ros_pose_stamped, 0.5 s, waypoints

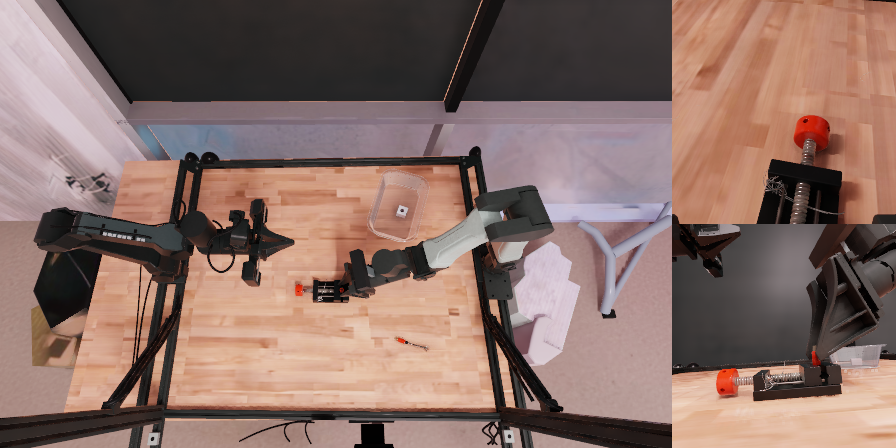R 421 73 50, 87 15 -47, 17 -99 0, 29. Camera 447 319 1068, -1 -39 -92, -100 0 0
pose: {position: {x: 0.4211, y: 0.0733, z: 0.0497}, orientation: {x: -0.855, y: -0.074, z: -0.512, w: 0.044}}
gripper: {position: 0.0288}

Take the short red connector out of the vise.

pose: {position: {x: 0.4202, y: 0.0732, z: 0.0584}, orientation: {x: -0.856, y: -0.072, z: -0.510, w: 0.042}}
gripper: {position: 0.0000}
